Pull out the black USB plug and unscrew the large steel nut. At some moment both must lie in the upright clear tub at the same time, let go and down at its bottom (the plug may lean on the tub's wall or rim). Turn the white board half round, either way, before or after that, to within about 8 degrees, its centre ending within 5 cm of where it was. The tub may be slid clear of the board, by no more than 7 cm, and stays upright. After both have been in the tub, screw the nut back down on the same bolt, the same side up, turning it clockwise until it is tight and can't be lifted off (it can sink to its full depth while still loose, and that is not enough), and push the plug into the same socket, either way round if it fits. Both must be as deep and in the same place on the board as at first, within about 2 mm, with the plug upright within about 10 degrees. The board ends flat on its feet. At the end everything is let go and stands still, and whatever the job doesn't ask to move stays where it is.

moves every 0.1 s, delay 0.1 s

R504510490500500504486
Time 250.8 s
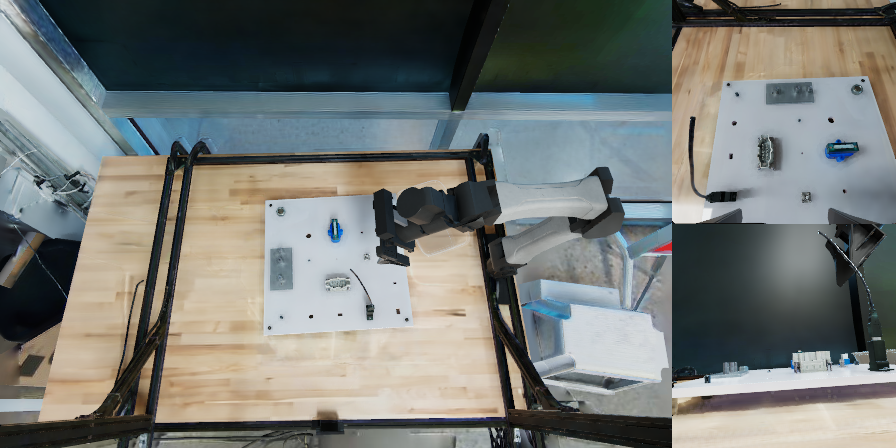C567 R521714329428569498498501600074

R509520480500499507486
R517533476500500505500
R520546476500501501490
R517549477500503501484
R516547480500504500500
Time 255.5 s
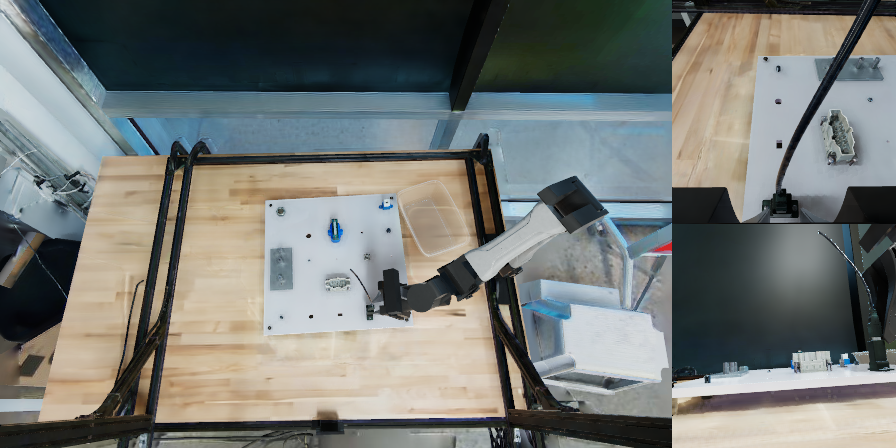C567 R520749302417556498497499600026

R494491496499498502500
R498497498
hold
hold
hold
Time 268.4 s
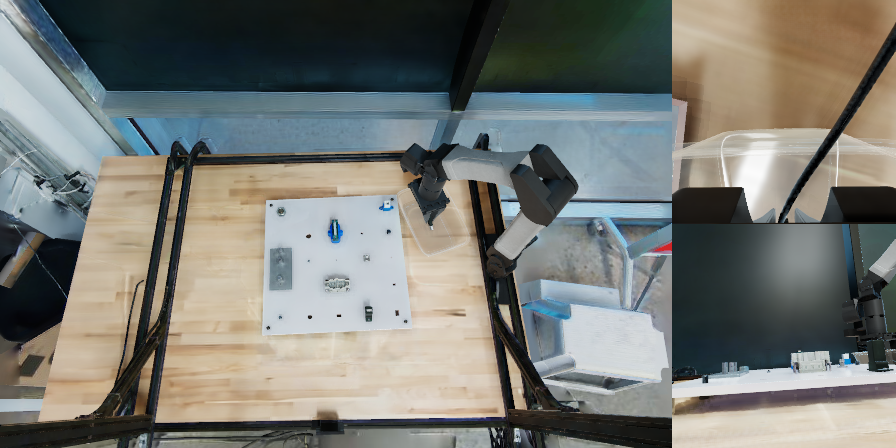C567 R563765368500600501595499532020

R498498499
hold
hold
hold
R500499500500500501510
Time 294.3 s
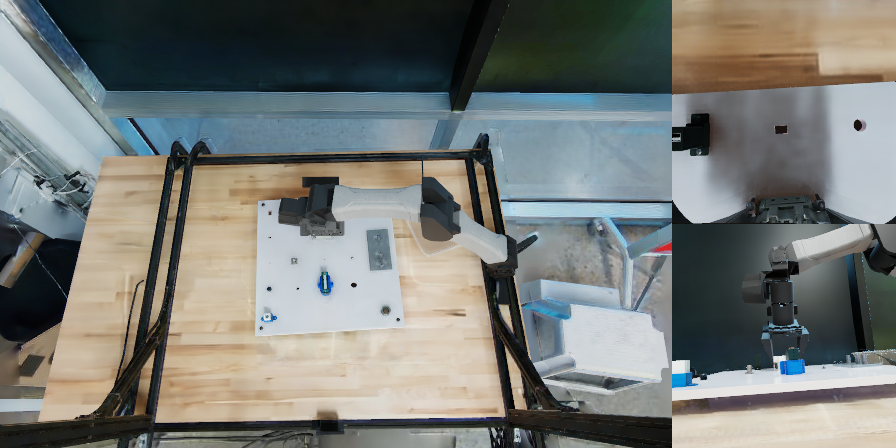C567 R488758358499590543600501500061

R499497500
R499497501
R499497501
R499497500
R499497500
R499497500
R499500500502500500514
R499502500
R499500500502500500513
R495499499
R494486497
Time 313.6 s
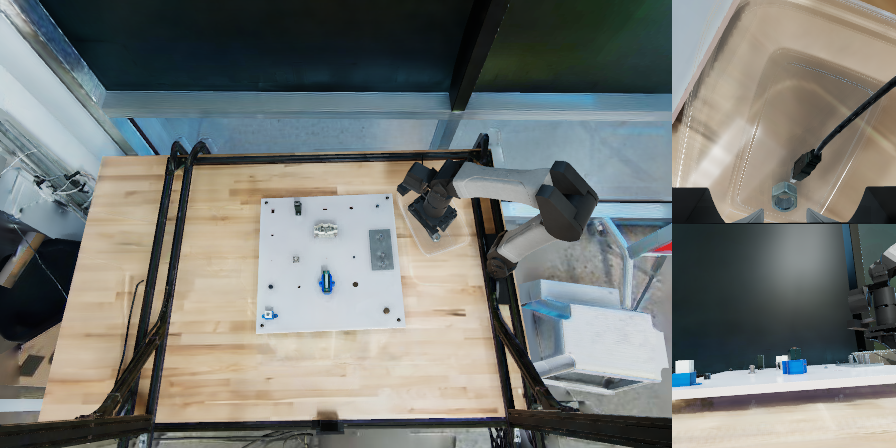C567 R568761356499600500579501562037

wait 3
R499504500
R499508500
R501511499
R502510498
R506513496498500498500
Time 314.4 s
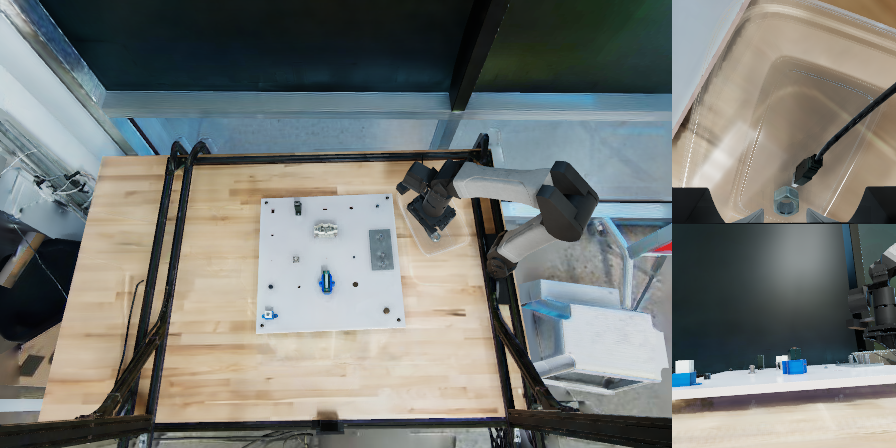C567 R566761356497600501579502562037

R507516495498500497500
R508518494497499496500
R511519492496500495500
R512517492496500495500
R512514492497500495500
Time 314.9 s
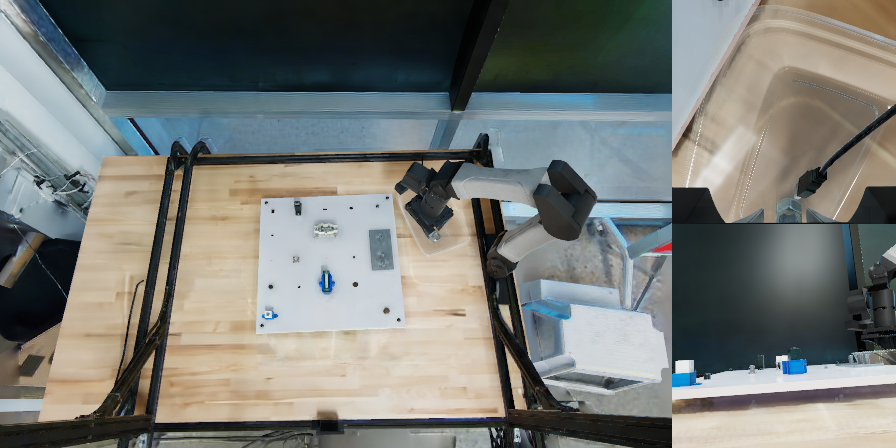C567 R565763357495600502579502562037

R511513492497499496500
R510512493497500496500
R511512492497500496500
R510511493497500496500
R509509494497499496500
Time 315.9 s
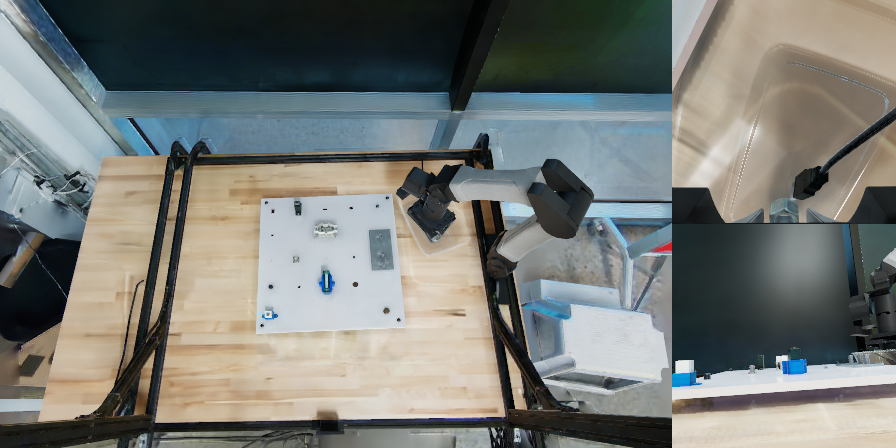C567 R568766355499600500579501562022

R500500500500500500479
R500500500500500500480
R501500500500500500480
R501500500500500500480
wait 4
R500481500
R500461500
R493447501502498502490
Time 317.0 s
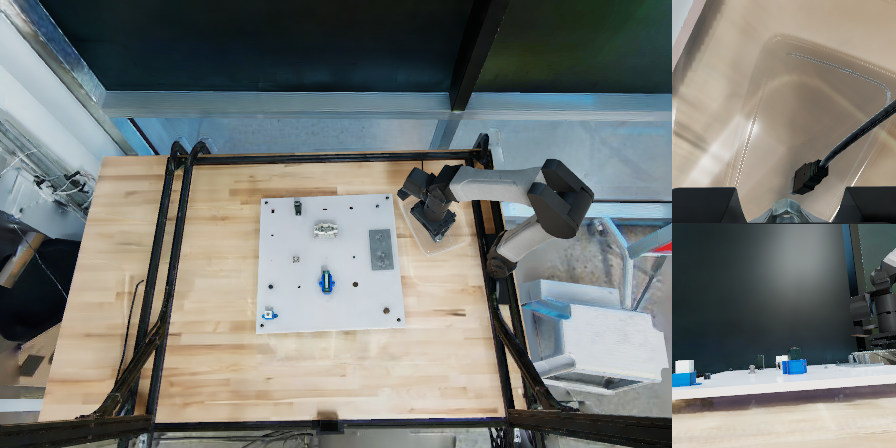C567 R570764353503600496579500562021

R478442508506497508490
R471456498506491508490
R470470485504485506490
R468482475503481505490
R467487471502481504490
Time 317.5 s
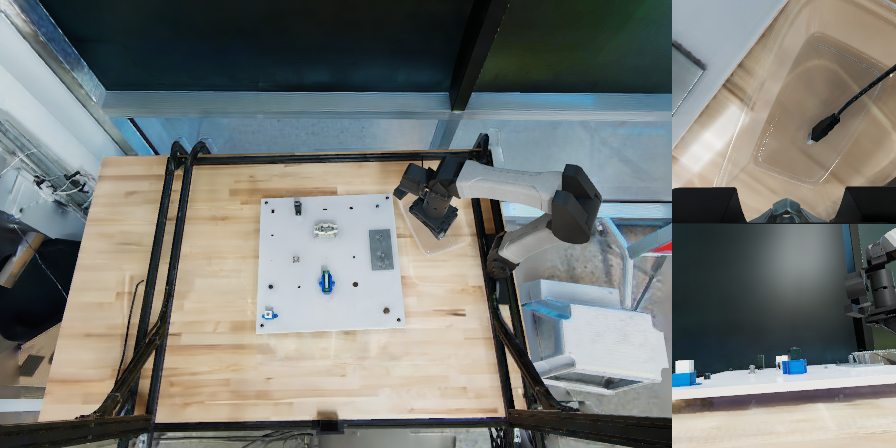C567 R566749349502600498569500572021

R474490480502488503490
R474492479501488503490
R470492476501486503490
R473491480501488503490
R472491477501487503490
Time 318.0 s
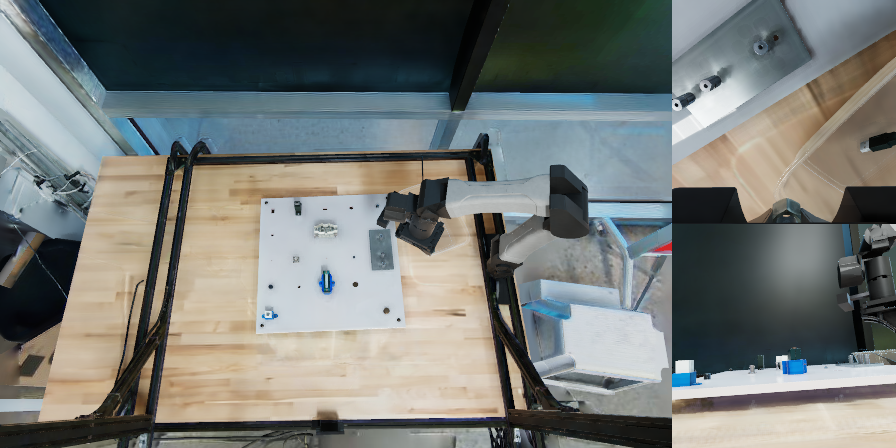C567 R558749338502600498548500588021

R470491473501485504490
R473492477501487504490
R473492476501487503490
R469492473501484504490
R472492477501486504490
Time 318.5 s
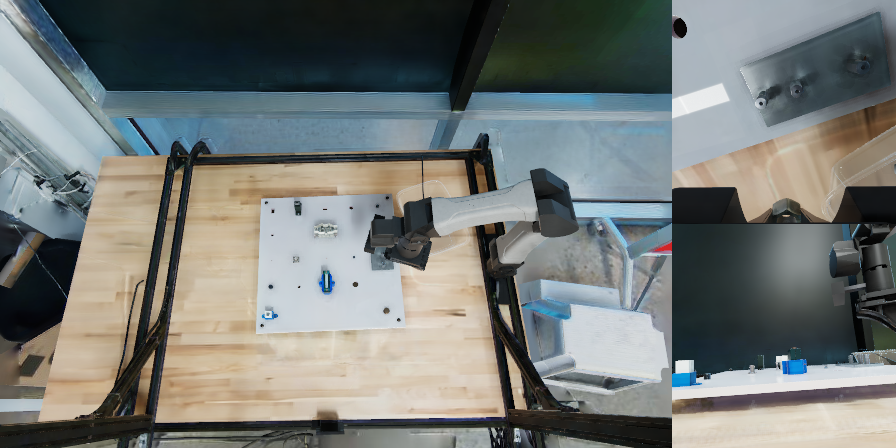C567 R550748328503600499529500596021

R473493476500484503490
R470493473500482503490
R474493477500485503490
R473493474500484504490
R471492471500482503490
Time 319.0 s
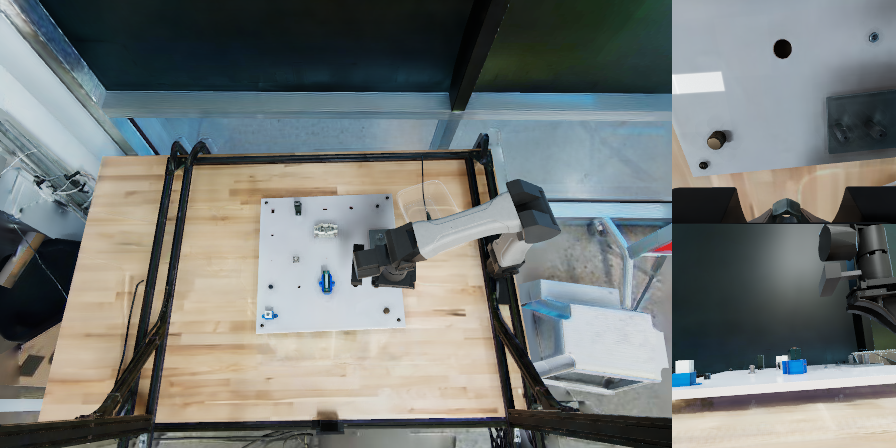C567 R542749318502600499507501600021

R474493475500484503490
R474494474500483503490
R476493476500484503490
R475494475500484503490
R478499479500487503490
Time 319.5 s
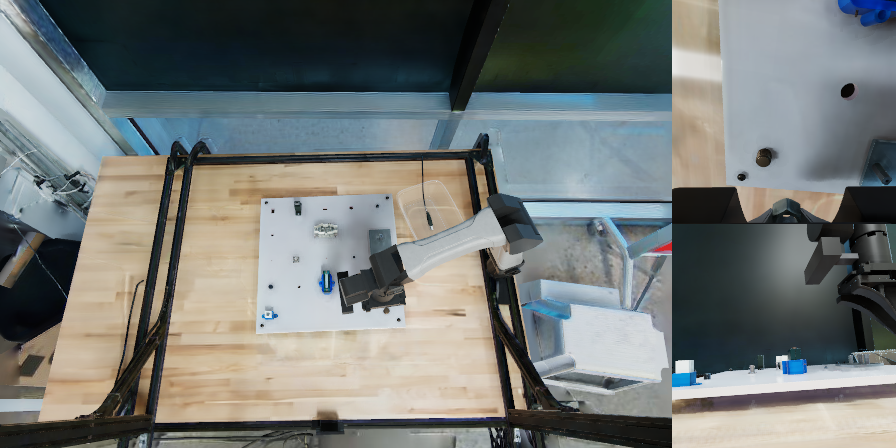C567 R534749308502600499485501599021

R482503484500489503490
R485504487500492502490
R487504491500494503490
R487504493499497504490
R489504495499498504490
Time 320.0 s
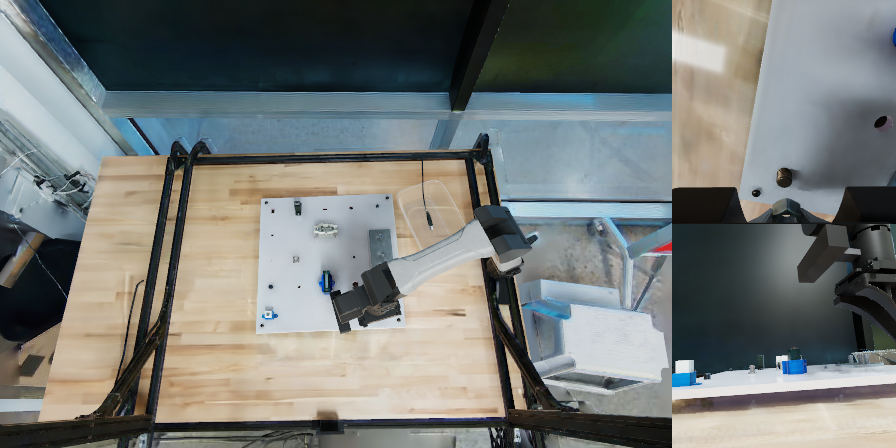C567 R531752303503600500474501596021

R493506496
R496508497
R499510498
R500509499
R501507499
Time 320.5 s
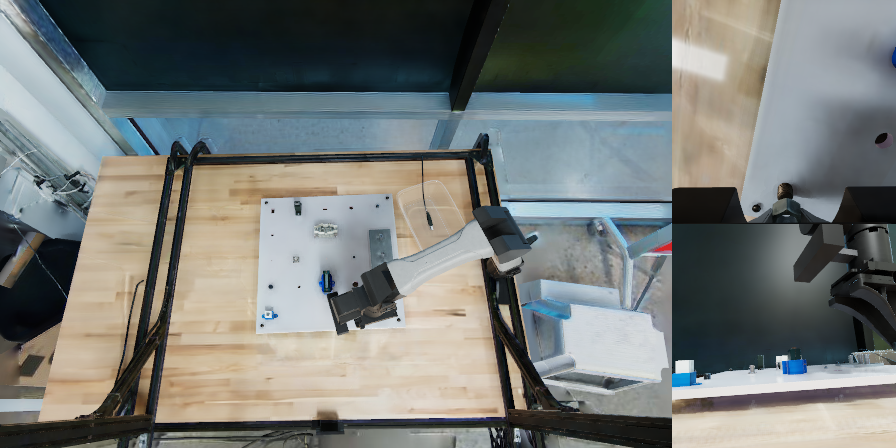C567 R529754302500600499473501596021

R500504498
R499503498
R499503498
R499503498
R499502498
R499501498
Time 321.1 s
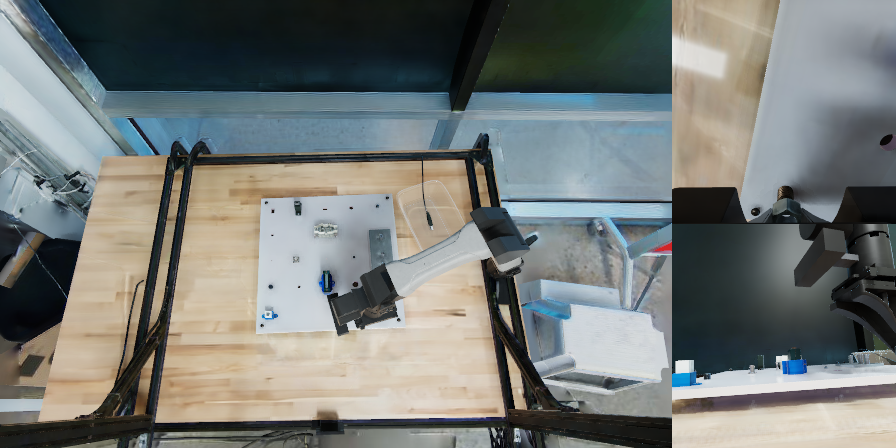C567 R529755302500600499472501596021

hold
R498499500
R498499500
R498499500
R498499500
R498499500
R498498500
R498498500
R499500500
R499502500
R499504500
R501506501
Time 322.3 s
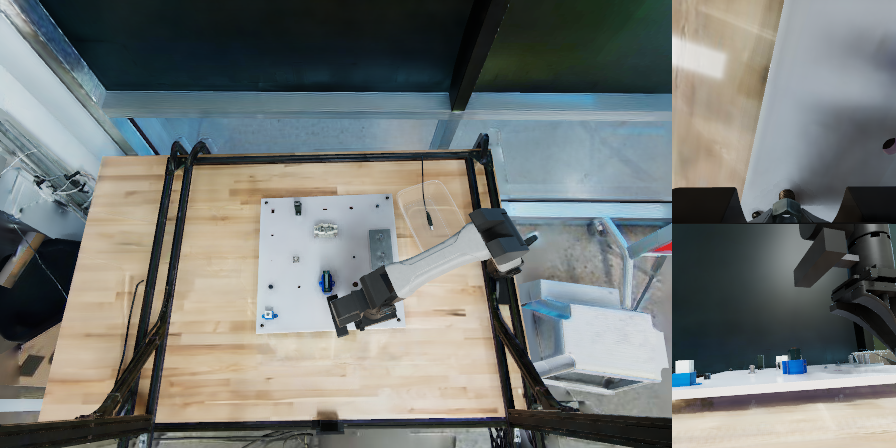C567 R529755302499600499472501596021

R502508501
R504510502
R506512503
R508514503501501497490
R508514504501501497490
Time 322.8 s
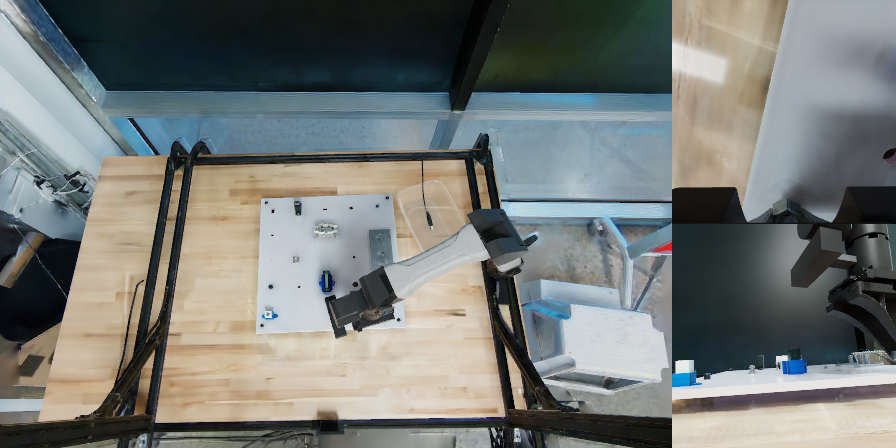C567 R527756301497600498472501596021

R510514504501500496490
R515513506502500493490
R516512506502500493490
R516511506502500493490
R516510506502501493490
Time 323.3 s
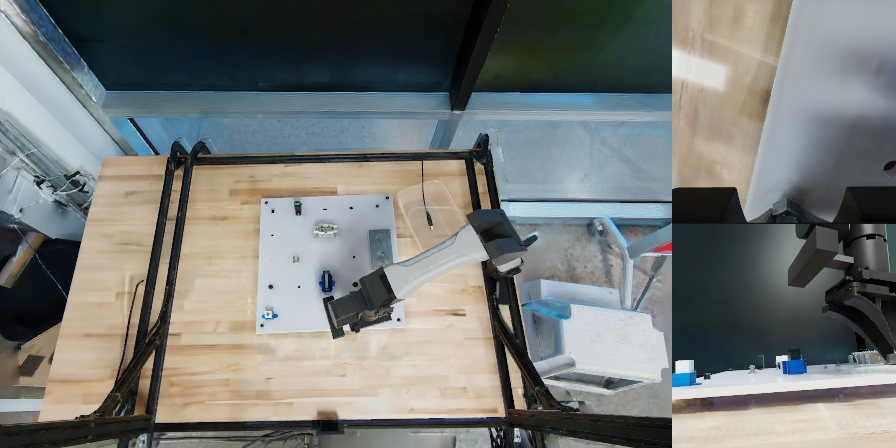C567 R525757301494600497472501596021

R515510506502501494490
R515510506502500494490
R515510506502500494490
R515510506502500494490
R515510506502500494490
R515510506502500494490
R515510506502500494490
R515510506502501494490
R511504504501501495490
R507498502501500497490
R508496503501500497490
R509494504501500497490
R511494504501500496490
R512495504501500496490
R511495503500500497490
R511496503
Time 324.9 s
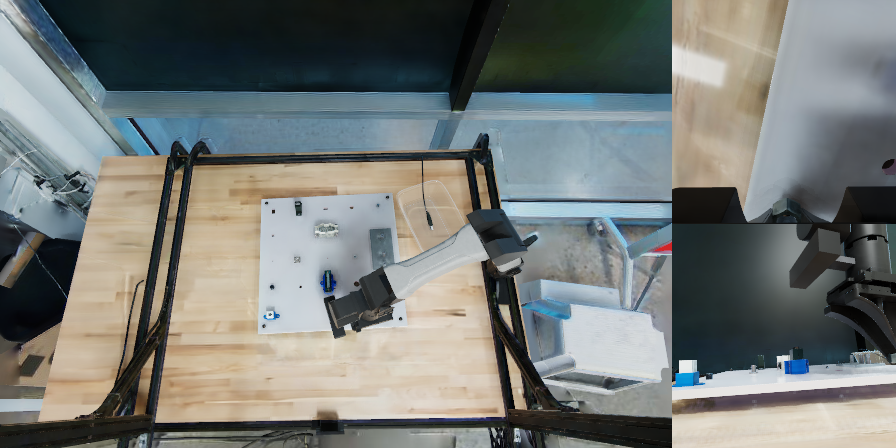C567 R526757301496600499472500596021

R511496503
R511496503500500497490
R511496503500500497490
R511496503
R510496503
R507497502
hold
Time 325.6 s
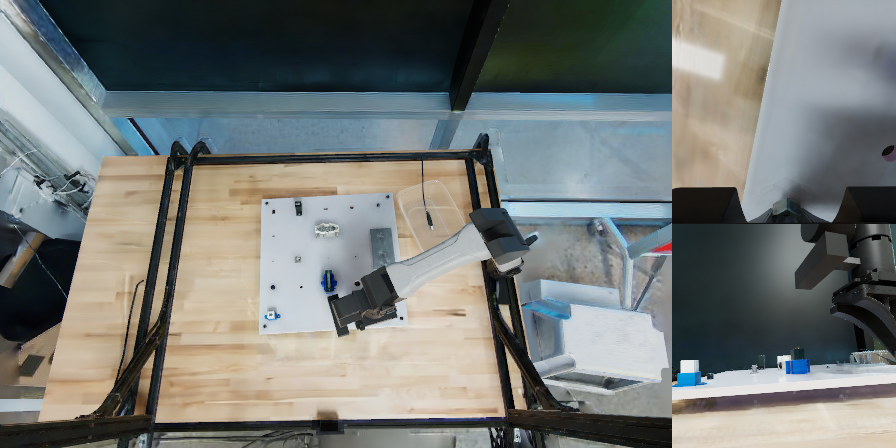C567 R530757303500600500472500596021

R492496496498501504490
R492496496498501504490
R492496496498500503490
R493496497498500503490
R493496497499500503490
R493496497499500503490
R494497498
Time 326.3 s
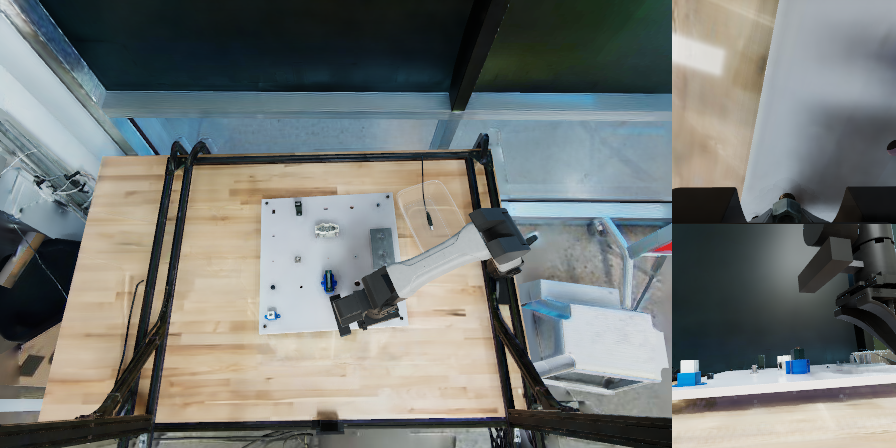C567 R531757303501600500472500596021

R495498499
hold
hold
hold
R502501501
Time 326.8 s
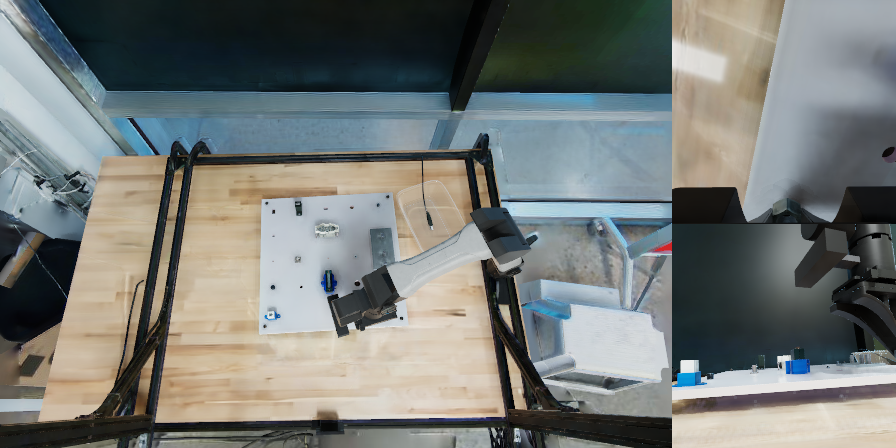C567 R529756302498600499472501596021

R502501501
R502501501
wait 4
R503502501
R505502502
R508503503
R511503504
R511503504
R509502503
R507501503
R506501502
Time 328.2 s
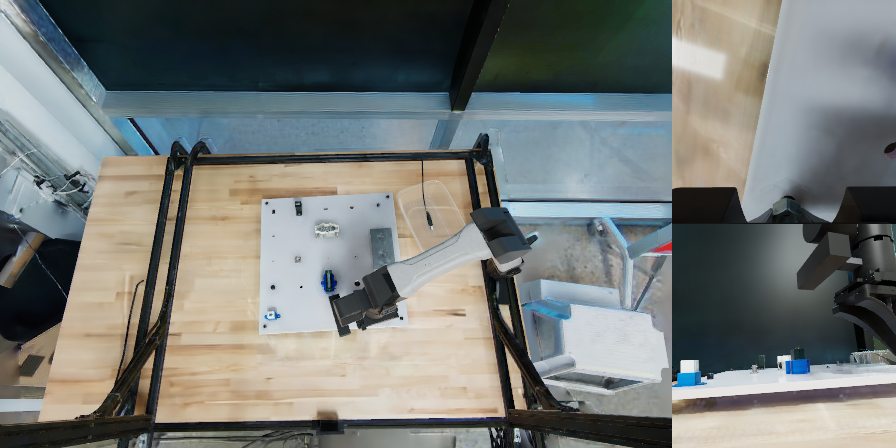C567 R530756303499600499472501596021

R505501502
R503500501
hold
hold
hold
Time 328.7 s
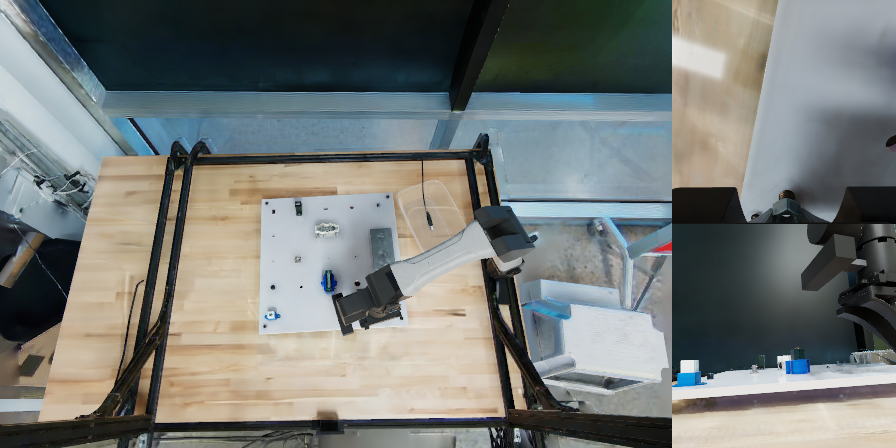C567 R532756303499600499472501596021

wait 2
R500502500
R499503500
R500505500501500499490
R500506500
R501507500501500498490
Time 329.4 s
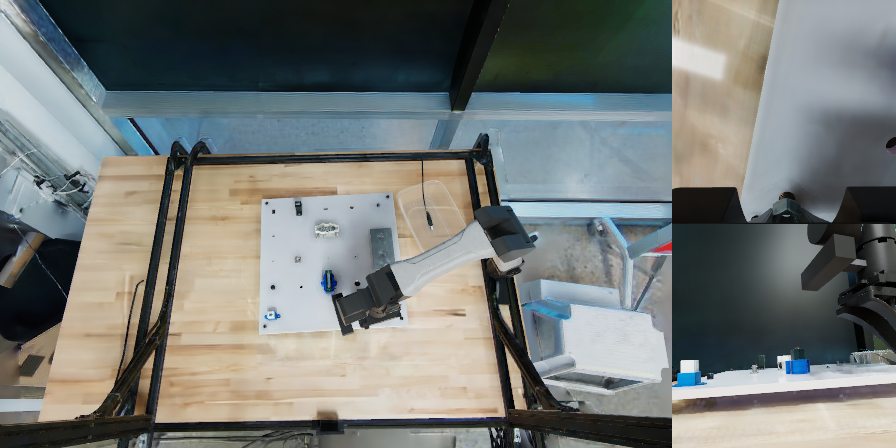C567 R531757303499600499472501596021

R501509500501500497490
R502511500501500496490
R502512500501500496490
R501512501501500497490
R500512501501499498490
R500512501
R499511500
R499509500
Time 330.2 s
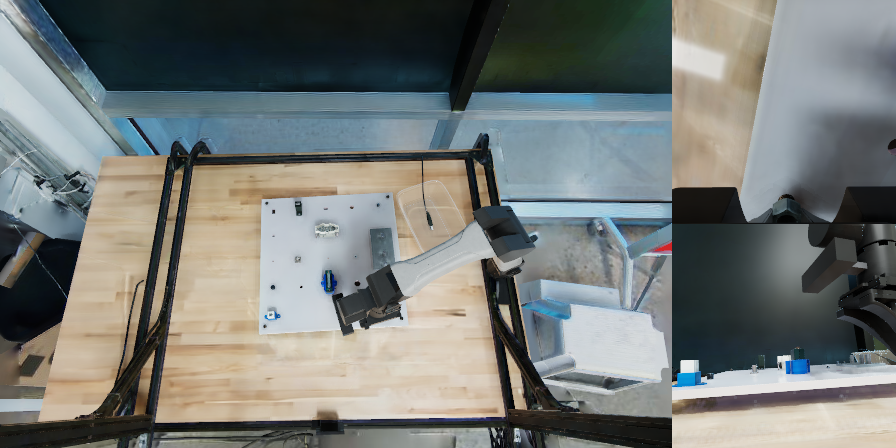C567 R532758303499600499472500596021

R499509500
R499509500
R499507500
R499503500
R499502500
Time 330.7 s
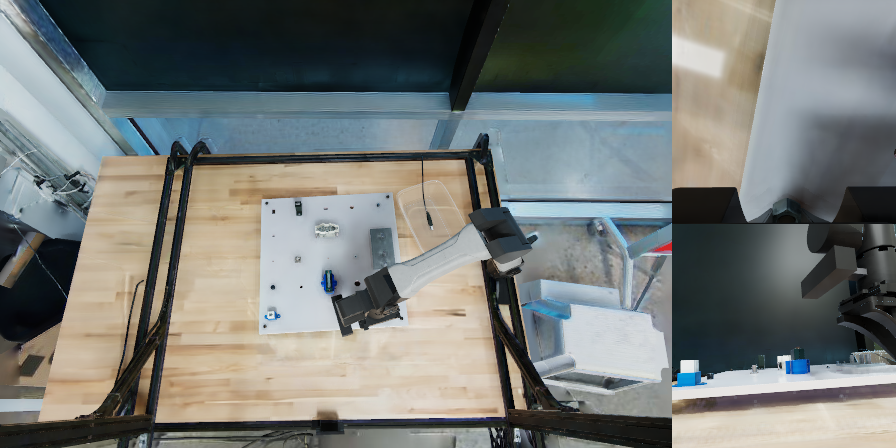C567 R532759303500600500472500596021

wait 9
R499502500500520500490
R499502500499540499490
R500502499498557499490
R500502499498566499490
R500501498498570499490
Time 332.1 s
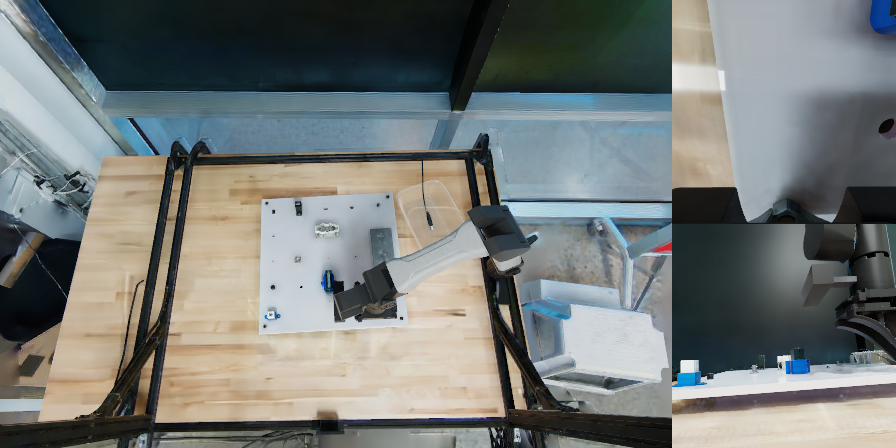C567 R531760303501600499504501600021

R501501498499572499490
R501501498499566499490
R501501499500558499490
R501501499500548498490
R501502499500540499490
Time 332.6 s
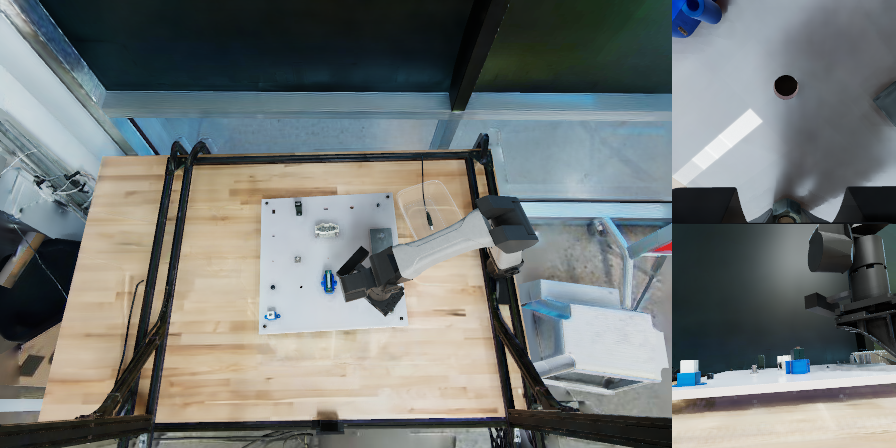C567 R531760303499600499571502571020

R501502499500528499490
R502502500500519499490
R502502499500514499490
R502502499500513499490
R502502499500512499490
